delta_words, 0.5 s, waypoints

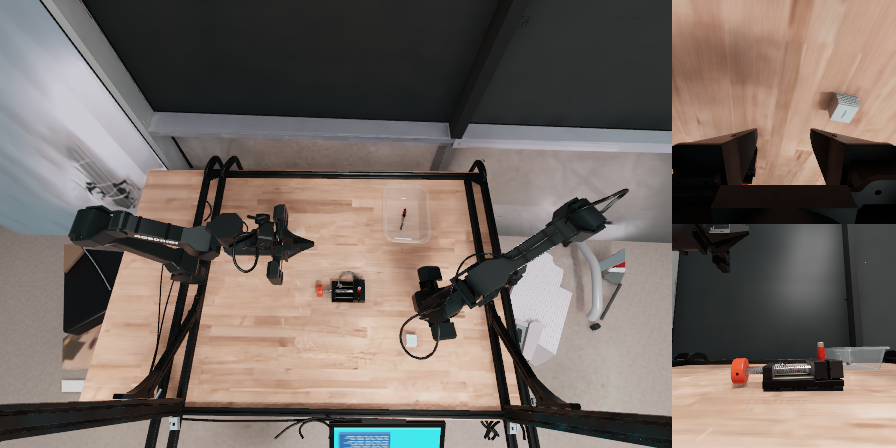R 233 961 209, -39 92 0, 13 5 -99, 49. Camera 1046, 0 90 44, 100 0 0

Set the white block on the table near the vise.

R right 2 down 5 near 47 tipnear 3 cw 11 tipleft 6 open 5
